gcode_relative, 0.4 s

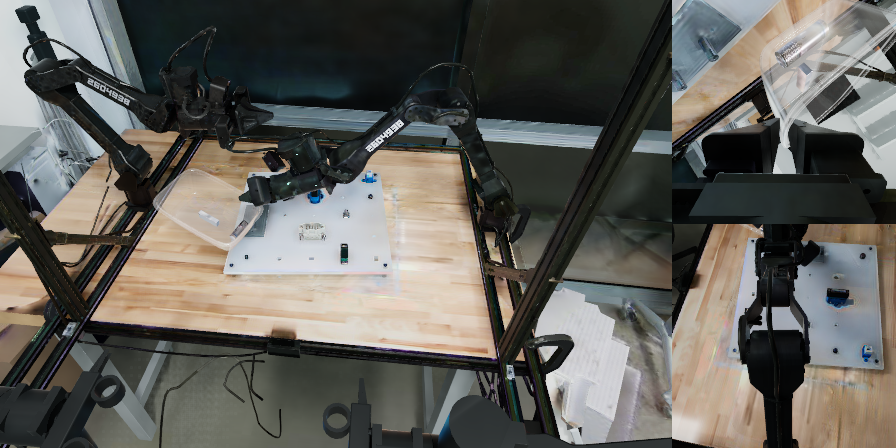R 593 99 145, 93 4 -37, 19 81 55, 7. Camera 308 821 760, 8 -73 -68, -99 -11 0

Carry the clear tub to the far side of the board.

G91 G1 X43.7 Y1.6 Z-14.4 A-3.5 B-0.2 C-4.6 S0.0
